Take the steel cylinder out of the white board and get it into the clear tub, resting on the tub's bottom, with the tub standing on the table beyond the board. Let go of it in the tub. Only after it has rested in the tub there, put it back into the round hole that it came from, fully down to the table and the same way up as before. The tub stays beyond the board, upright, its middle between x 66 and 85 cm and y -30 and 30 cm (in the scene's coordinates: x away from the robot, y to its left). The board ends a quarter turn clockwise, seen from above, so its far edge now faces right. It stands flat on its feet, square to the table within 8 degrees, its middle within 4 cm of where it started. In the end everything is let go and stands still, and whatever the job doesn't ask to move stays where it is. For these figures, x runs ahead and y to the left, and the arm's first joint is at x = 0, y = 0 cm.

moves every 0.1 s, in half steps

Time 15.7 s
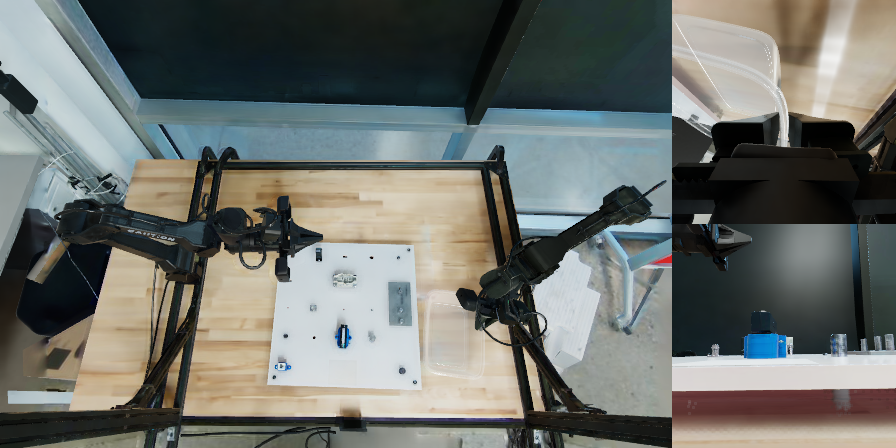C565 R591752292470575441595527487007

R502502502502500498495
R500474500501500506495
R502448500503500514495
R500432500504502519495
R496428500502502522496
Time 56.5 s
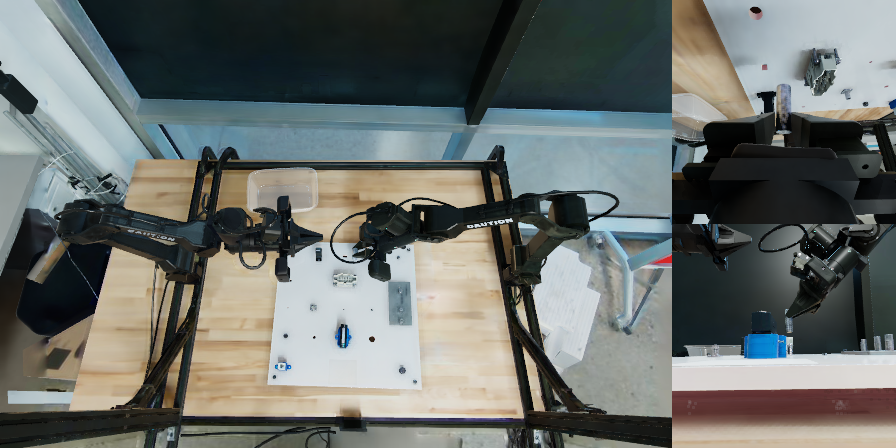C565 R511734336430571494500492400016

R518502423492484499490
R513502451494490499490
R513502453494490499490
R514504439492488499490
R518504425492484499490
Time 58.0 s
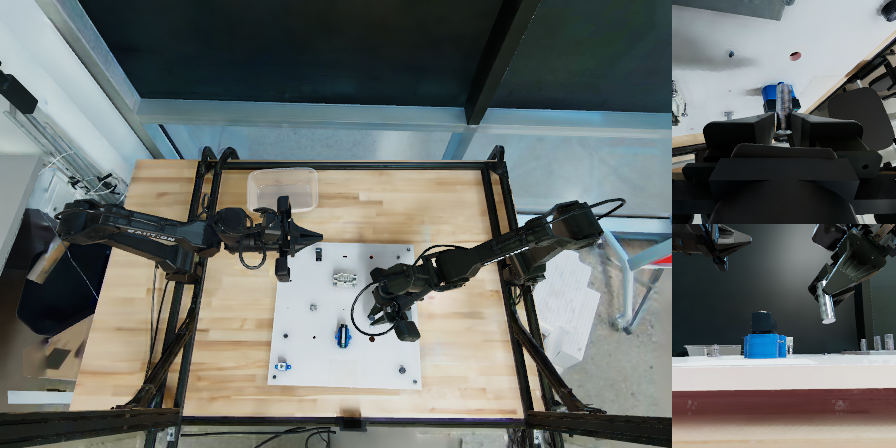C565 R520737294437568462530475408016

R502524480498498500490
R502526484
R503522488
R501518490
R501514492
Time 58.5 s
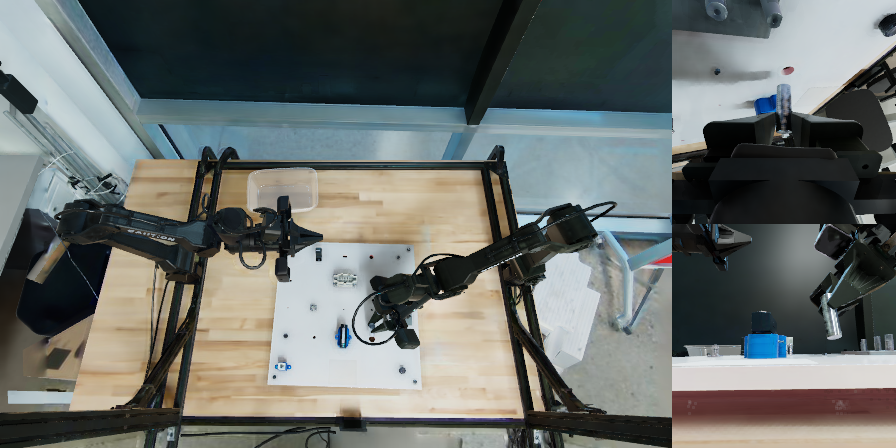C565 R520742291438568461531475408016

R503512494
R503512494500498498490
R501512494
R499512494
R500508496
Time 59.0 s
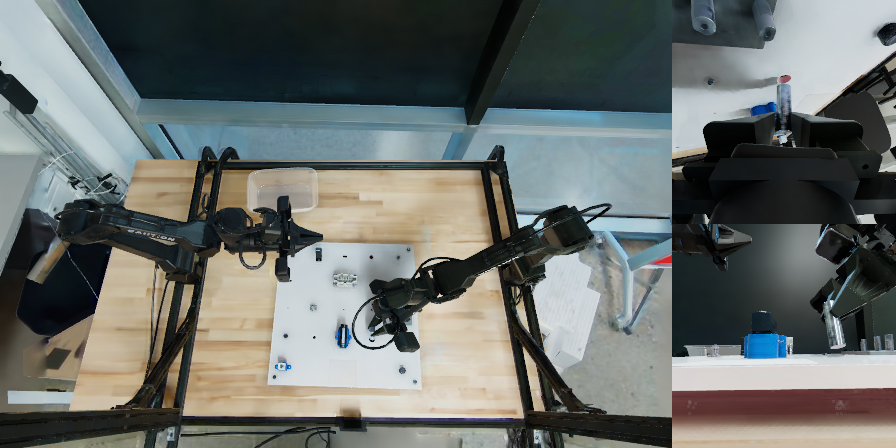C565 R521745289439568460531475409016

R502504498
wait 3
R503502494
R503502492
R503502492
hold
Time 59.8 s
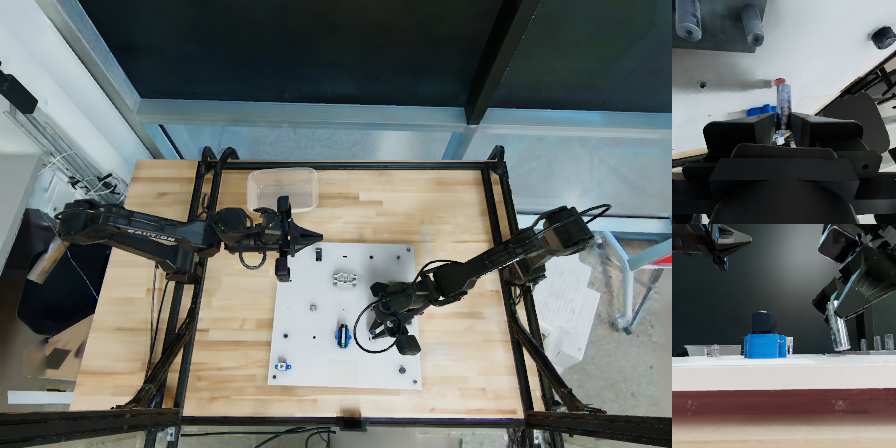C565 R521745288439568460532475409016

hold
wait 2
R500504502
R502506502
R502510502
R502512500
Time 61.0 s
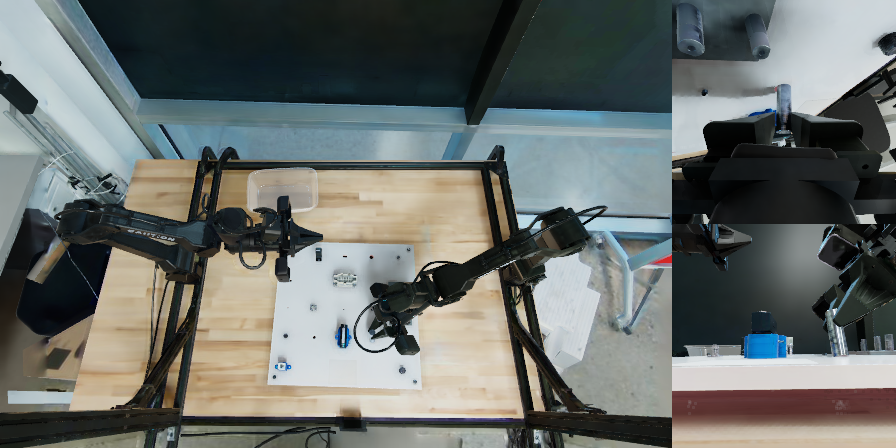C565 R521747288438567460532474409016

R500500500
R500500500500500500490
hold
R504504502
R504500502
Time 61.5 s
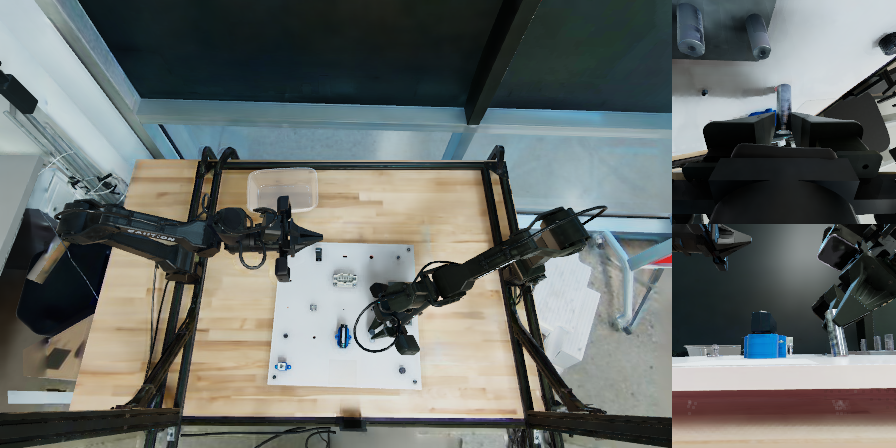C565 R521747288438567460532474409016

R504502502
R501504506
R499508510
R499510512
R497508514
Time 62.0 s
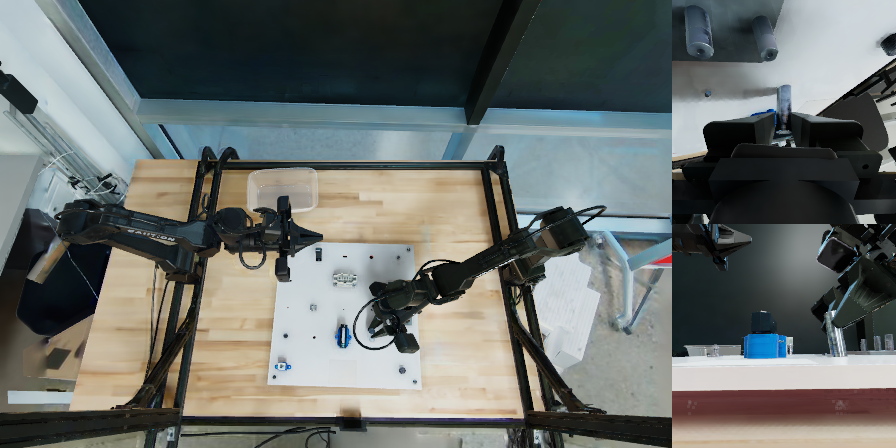C565 R521747289438566458533473409016

R499504508510500503490
R502504502519502506490
R504506498525502507490
R504506498525502507490
R502506496523502506490
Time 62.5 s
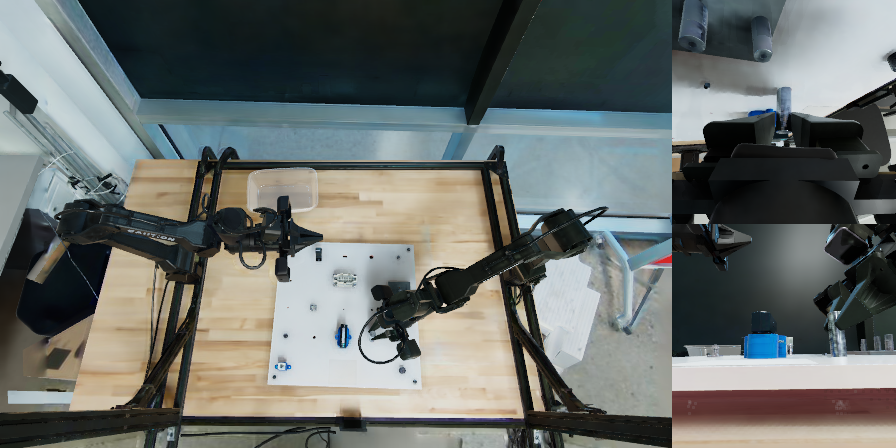C565 R521748287434569469534490407016

R502506496521502506490
R502506496517502506490
R500508496510502503490
R500512496
R500508498
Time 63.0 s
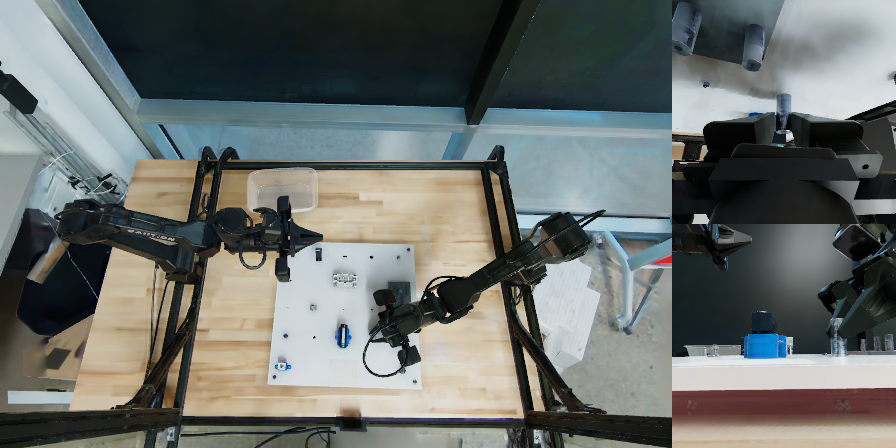C565 R521750287432570477533501406016

hold
hold
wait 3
R500504500
R500508500
R500512502
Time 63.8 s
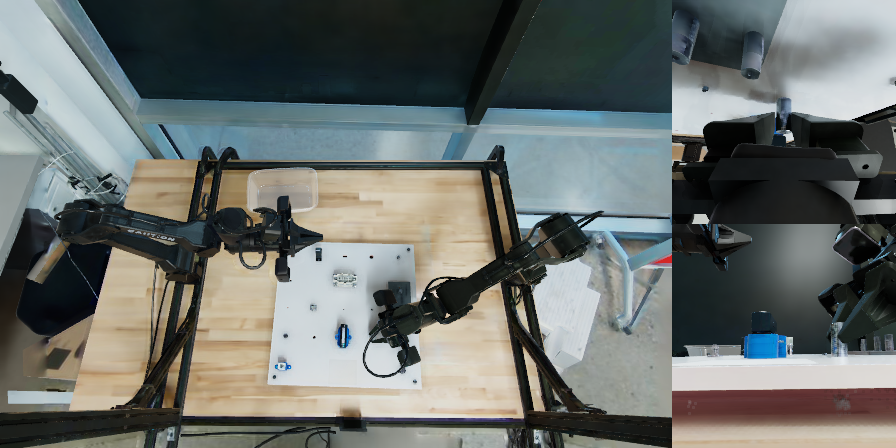C565 R521751287432570477533501406016

R500512500
R500512500
R500514500
R500512500
R500512502
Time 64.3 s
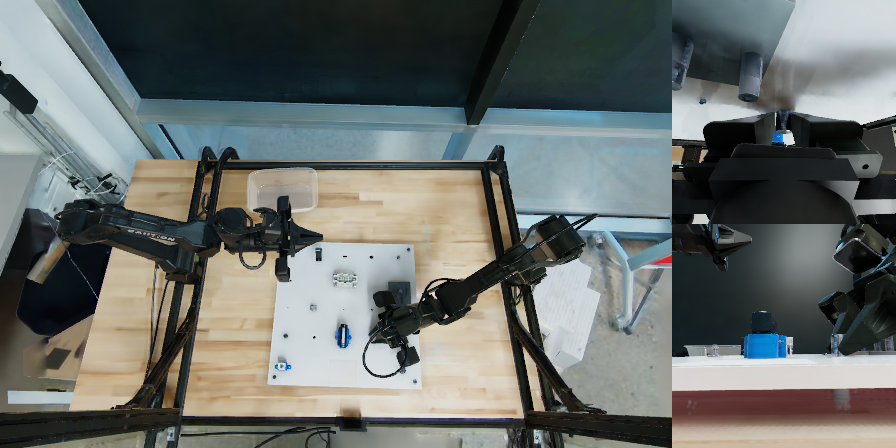C565 R521754287432569477533501406016

R500510502
R500500500
hold
hold
hold
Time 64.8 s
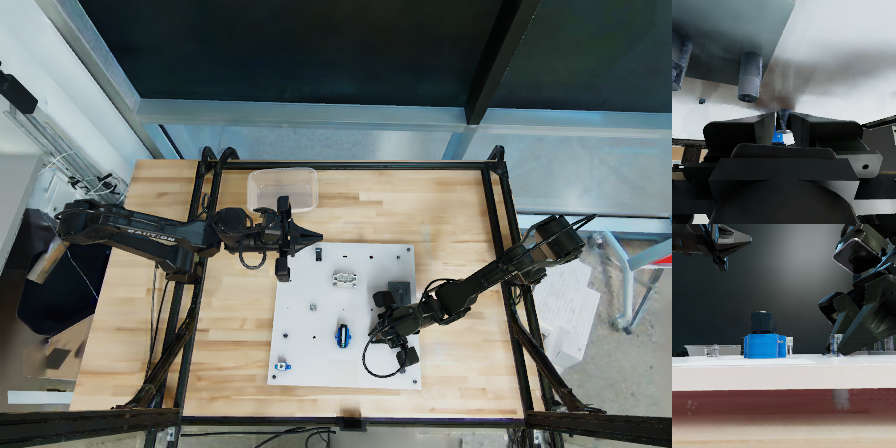C565 R521754287432569477533501406016

hold
R500502500500500500525
R500502500500500500525
R502504502500500500521
hold
hold
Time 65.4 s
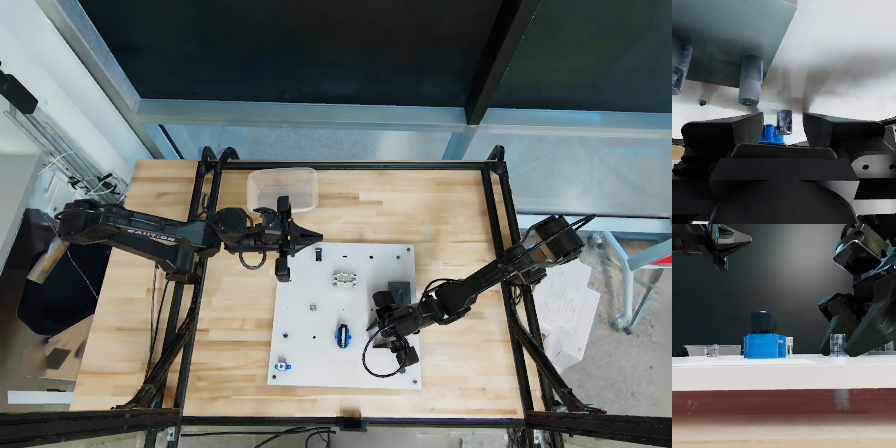C565 R521754287431569477533501406040

hold
hold
R500476500
R500454500
R494438516502486498506
R491438533502474496506
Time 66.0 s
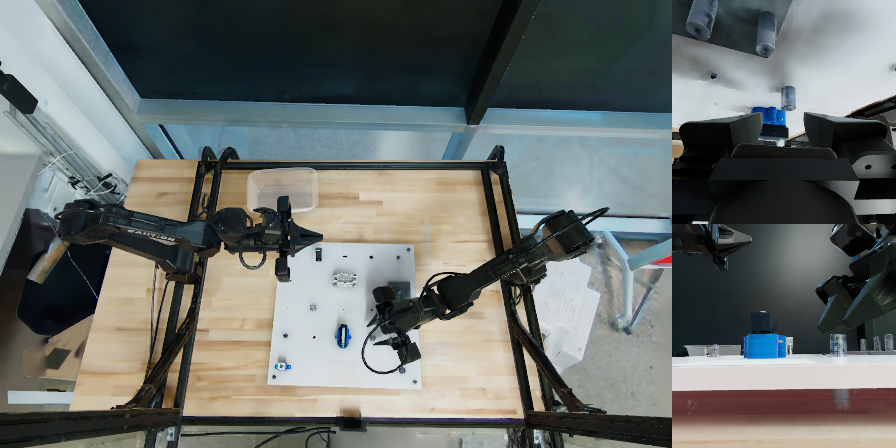C565 R521746289434570474537501407043

R489460547505464494512
R489482547505462494509
R489494549505462494512
R491496549505460494508
R489496549507460495512
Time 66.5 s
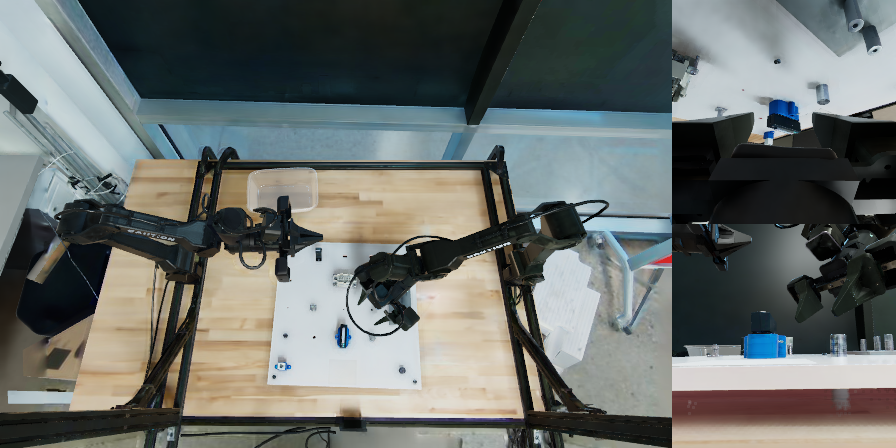C565 R518742301450575457565500424061

R489496551507460495508
R489500549507460495511
R487498547507460495507
R482500542506462497509
R480500540506462499505
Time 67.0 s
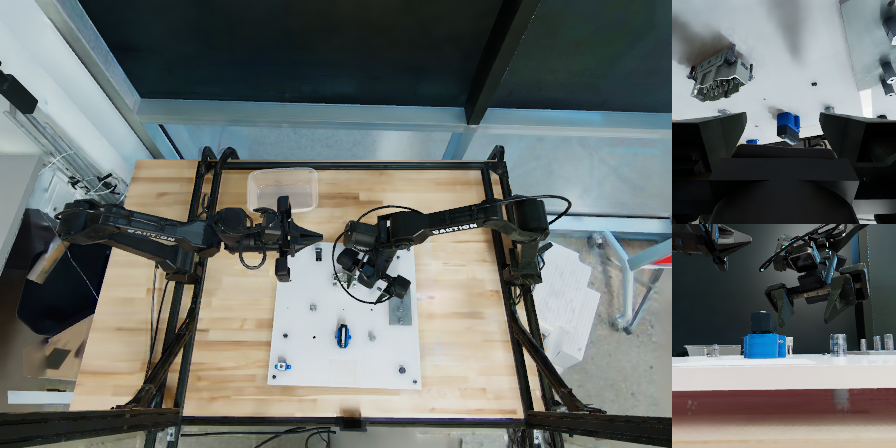C565 R515742313471579447587499451076

R476504536508462499505
R472504533510460501500
R482502518506476503500
R483502512506480503500
R480506514506478503500
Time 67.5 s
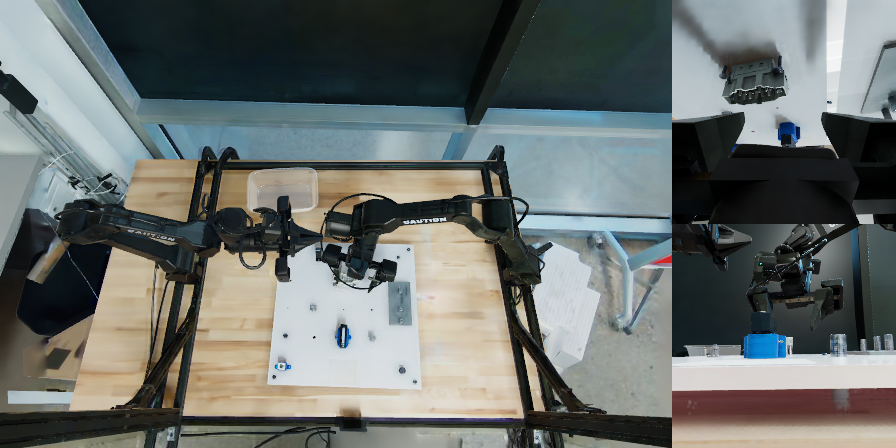C565 R510744318484582445597501474079

R478504516506476505500
R489502509504486502500
R489500507504490502500
R489502507504488500500
R487502507504488500500
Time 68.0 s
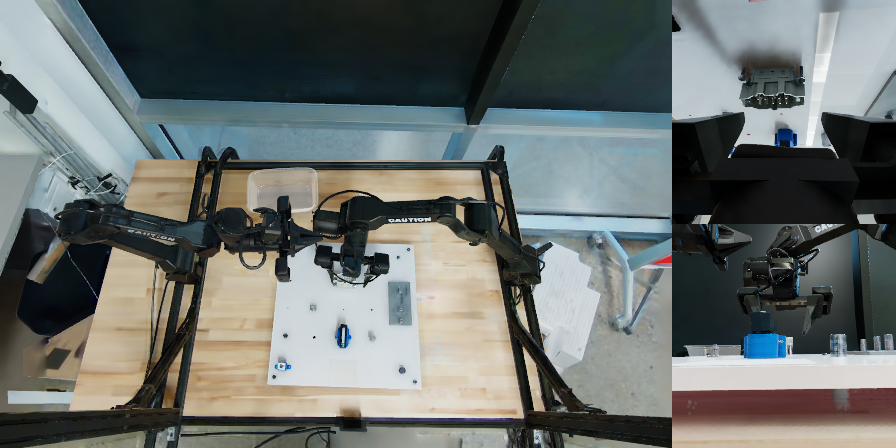C565 R507745321491584446599503488079

R489502509502488502500
R489502507502488502500
R489502507504488502500
R494500503502492500500
R496500502
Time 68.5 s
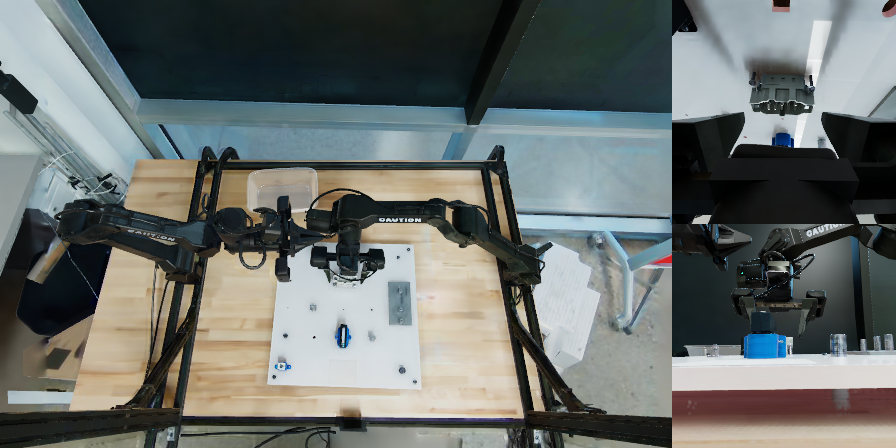C565 R505746322495585447600504497079

hold
hold
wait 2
R498514502500500498500
R498530502501500494500
R498536502499500492500
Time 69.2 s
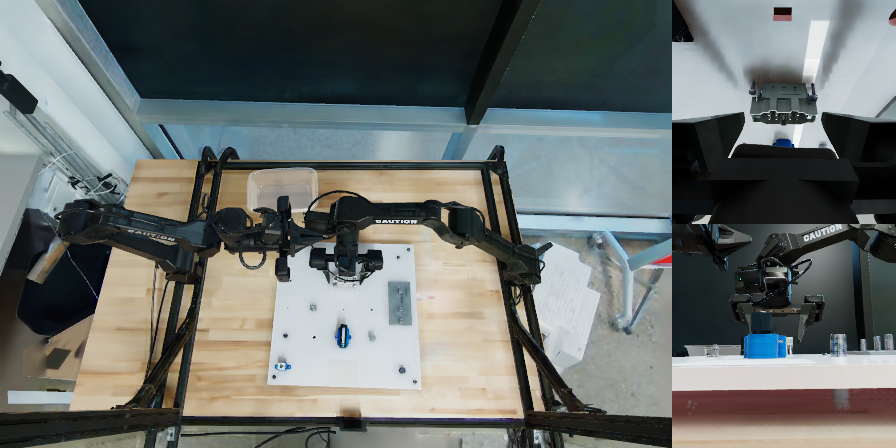C565 R505750322497585447600501497079

R498532504501500492500
R500524502501500494500
R500516500
R500510500
R500506500
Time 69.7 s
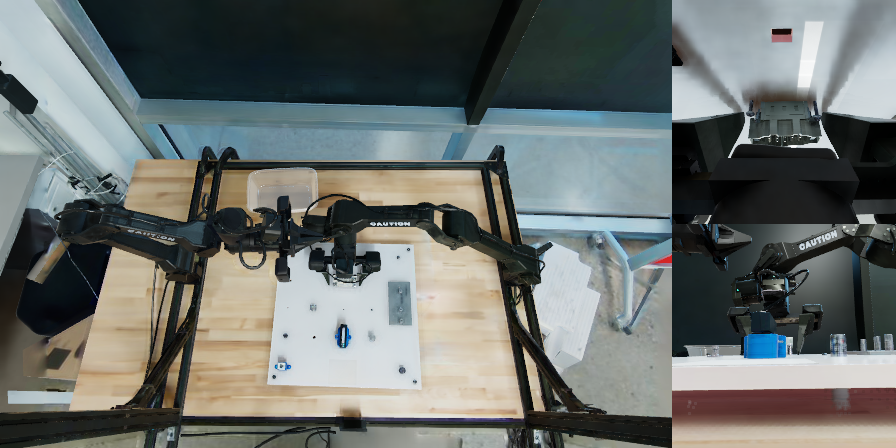C565 R505754323500585447600498497079

hold
R500504500500500498460
R500502500500500498460
R500500500500500500460
R502500500500500500460
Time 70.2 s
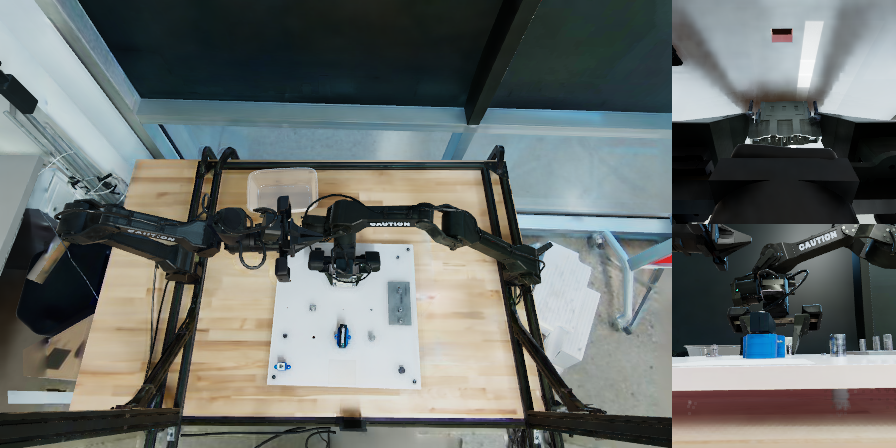C565 R505754323500585447600498497063

R502502500500500498460
R500502500500500498460
R500496500
R500488500
R500486500
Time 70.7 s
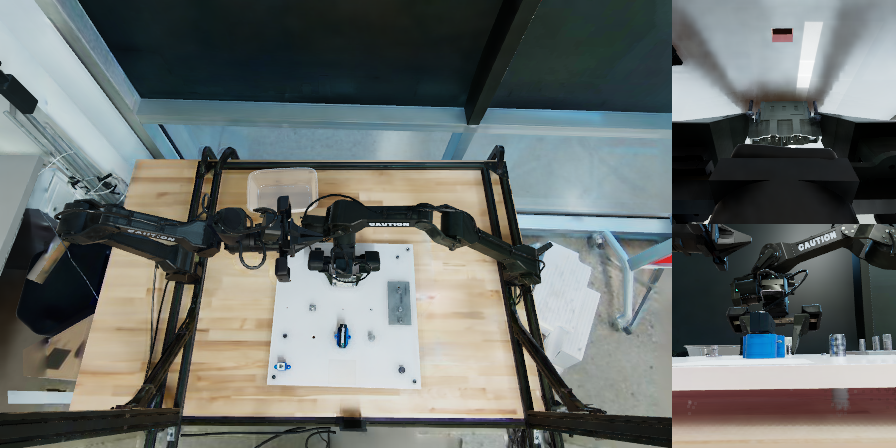C565 R504754323501585447600498498063

R500482500
R500484500
R498488500
R498490500
R498488498
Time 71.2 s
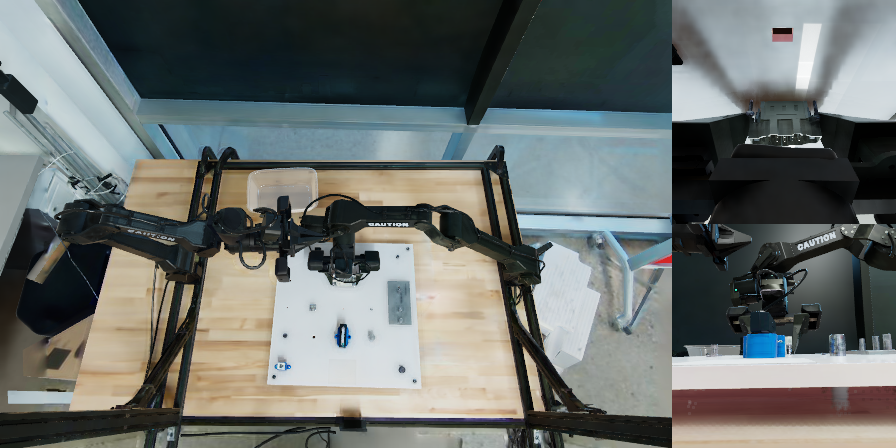C565 R505754323502585448600497498063

R498488498
R498488498
R498488498
R500488498
R498490498
R498490498500508502490
R498488498500516504490
R506488505500526502490
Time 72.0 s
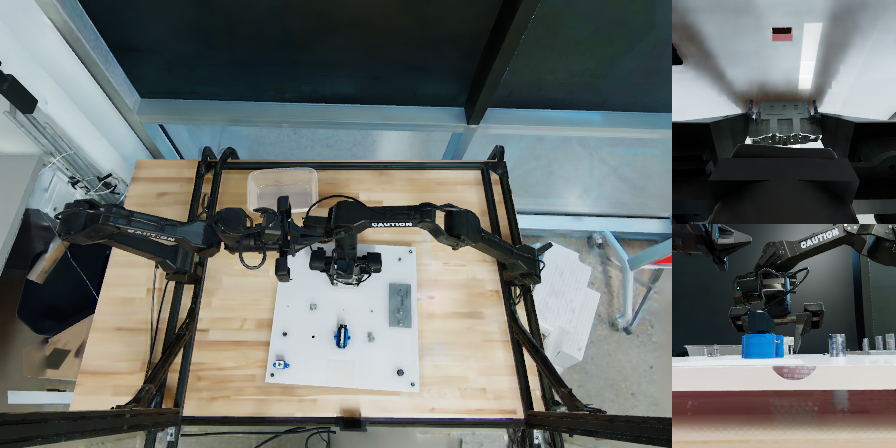C565 R506754323499586448600496492063

R509488509498534502490
R514488516498536502490
R518488518498534502490
R518488522500534502490
R516484522500534504490
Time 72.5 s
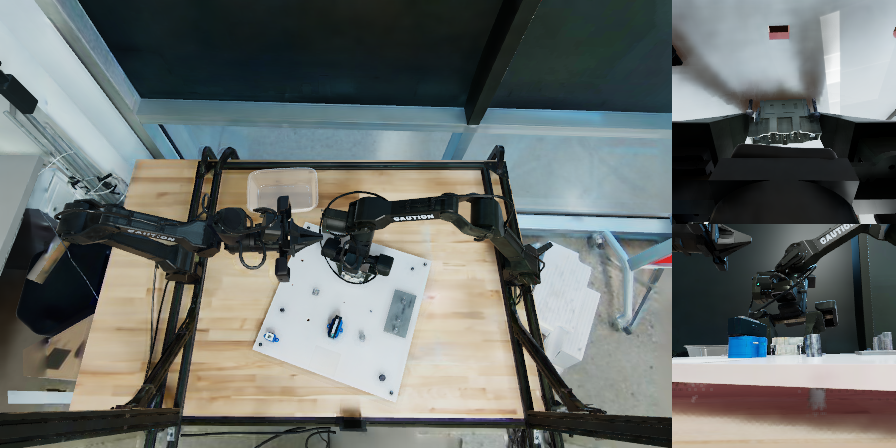C565 R511754327485586452593495463063

R516486520500532504490
R514486520500532504490
R512484515498532504490
R511484513498532504490
R511484511500534504490
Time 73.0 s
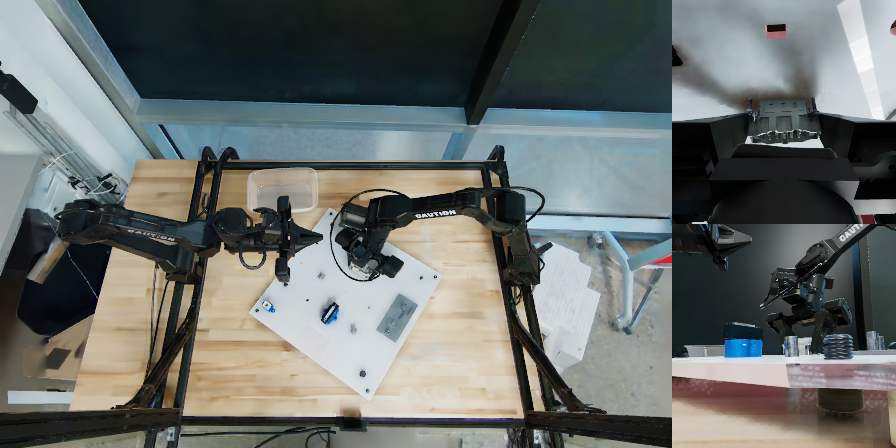C565 R516753331473587459579496439063

R509484509500534504490
R506484503500534504490
R506484501500536504490
R503482494499538506490
R501484492499538506490
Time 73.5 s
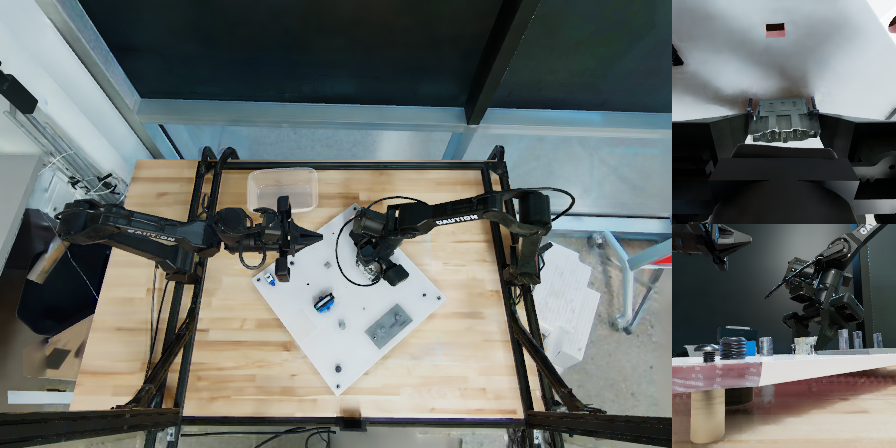C565 R519753331462587470556496418063

R499482486500538504490
R498482482502538504490
R496484479501538506490
R496484478499538506490
R494482477499538506490
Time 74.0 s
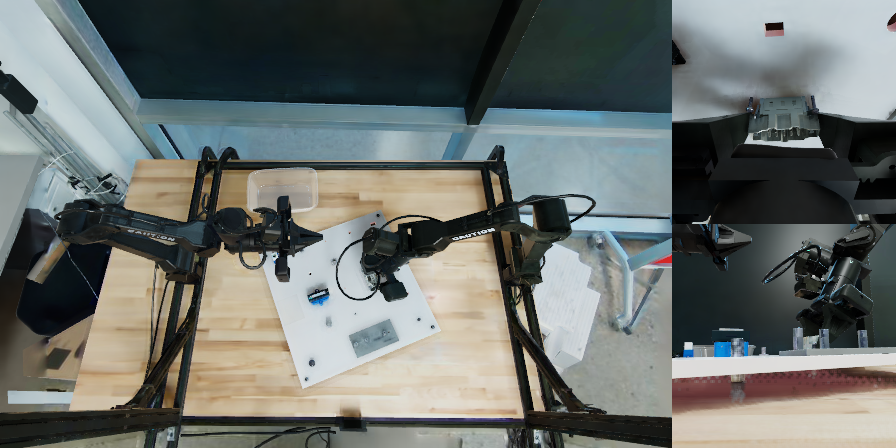C565 R521753326455588485528498404064

R493480475501536506490
R491482475501536506490
R491482475499534506490
R491482485499522506490
R489482489499520506490
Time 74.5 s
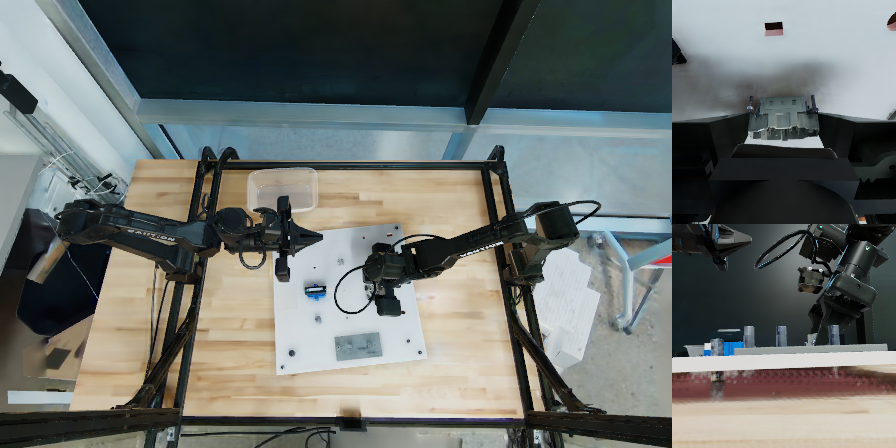C565 R521752320453588499503500400064

R489482487499522506490
R488482485501522506490
R489484493500516504490
R488482495500514504490
R489482493499516506490
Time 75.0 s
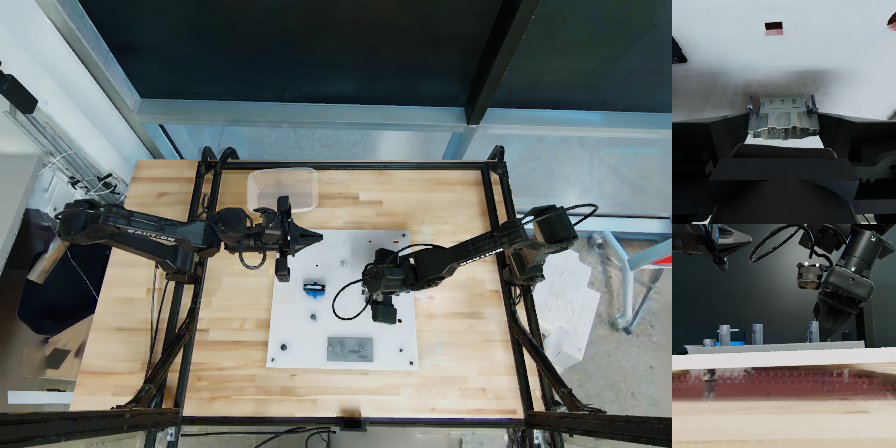C565 R521751317453588506489501401064

R491484491499518506490
R489484491501518506490
R489482493501514506490
R490484497499508506490
R490484501499502506490
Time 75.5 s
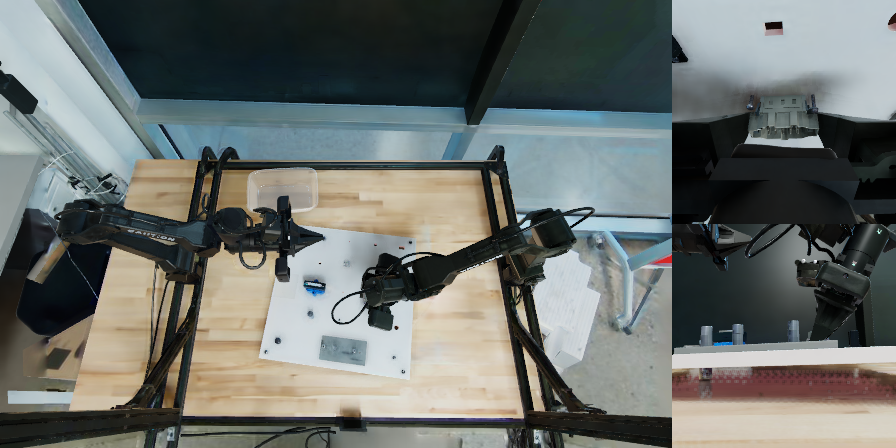C565 R520751315454588511479502402064

R492486501
R492484501
R492486503
R492484501
R492486501
R492484501
R490486501500494504490
R490484499499486506490
R486484499499476506490
R485484492500466504490
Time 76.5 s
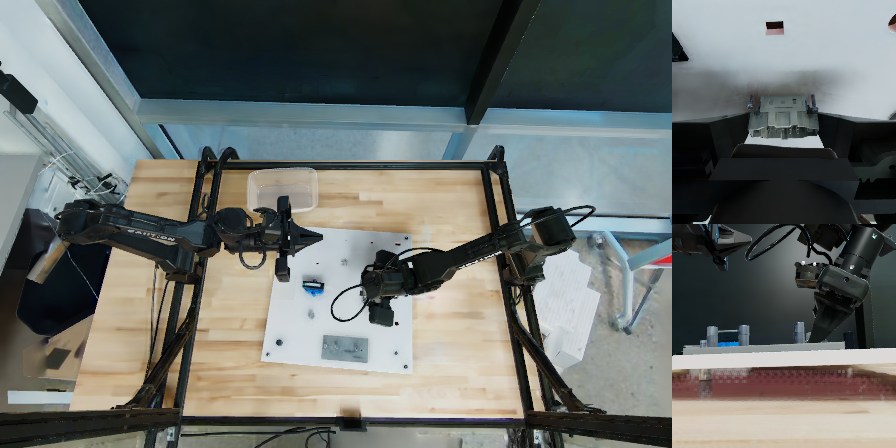C565 R519751317453588507488502401064

R485482490500476504490
R489484491499490506490
R490482495497498506490
R492484499
R490482497497500506490
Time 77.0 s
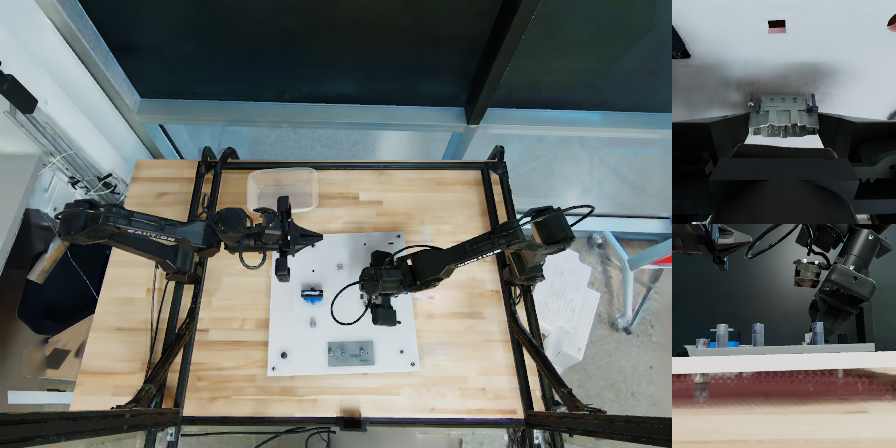C565 R519751315453588503498502400064

R490484497499500506490
R490484497499500506490
R492482499497500506490
R494492499497500506490
R494500497499500506490
R494498499499500506517
R494492499499500506517
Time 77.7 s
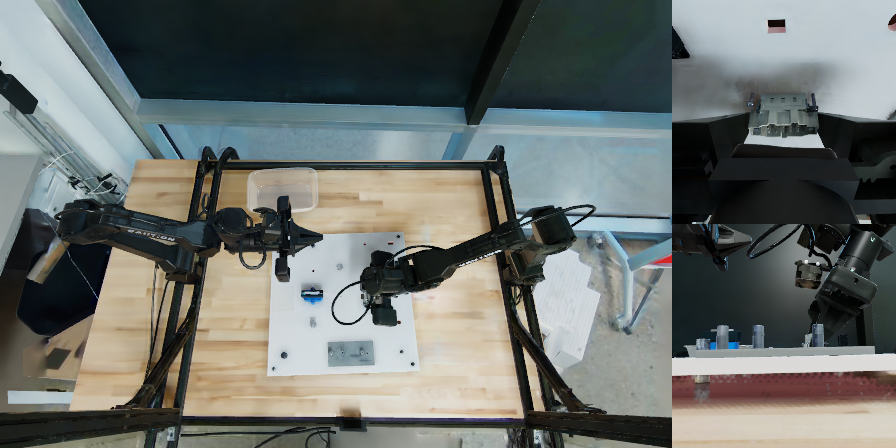C565 R518751315450587502498501400071

R494492497498500504515
hold
hold
hold
hold
R498496500
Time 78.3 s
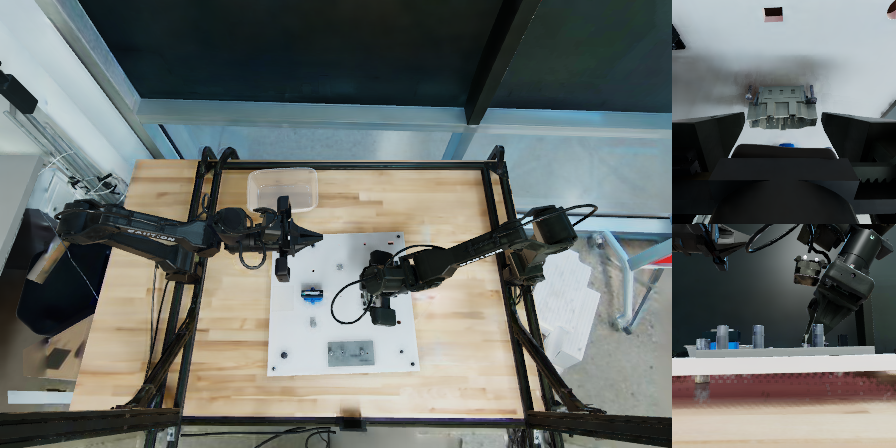C565 R518750315449586502498501400079

R500492500
R500478500
R500468502
R506446501
R514430499
